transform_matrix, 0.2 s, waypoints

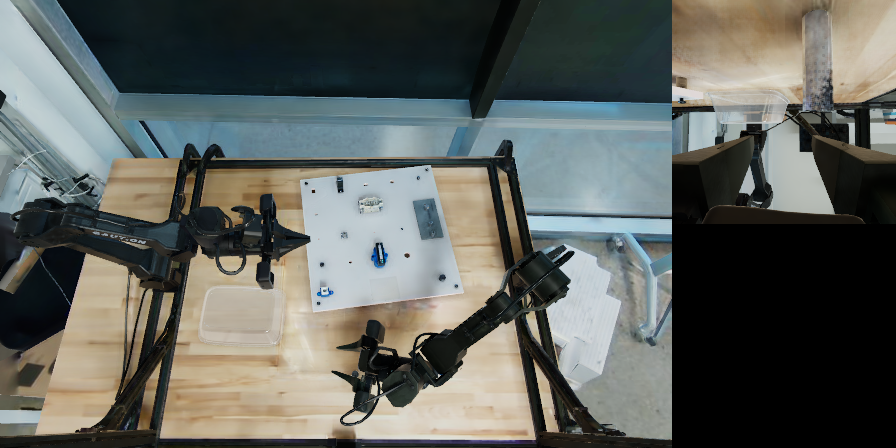R 476 194 75, 90 -19 -38, 21 98 0, 47. Camera 472 308 1024, 1 -43 -90, -100 1 -1
matrix: -0.374 0.211 0.903 0.476 0.084 0.977 -0.194 0.194 -0.923 0.004 -0.384 0.075; gripper: 0.047

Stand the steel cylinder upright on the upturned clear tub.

matrix: -0.301 0.197 0.933 0.455 0.064 0.980 -0.186 0.208 -0.951 0.004 -0.308 0.075; gripper: 0.046
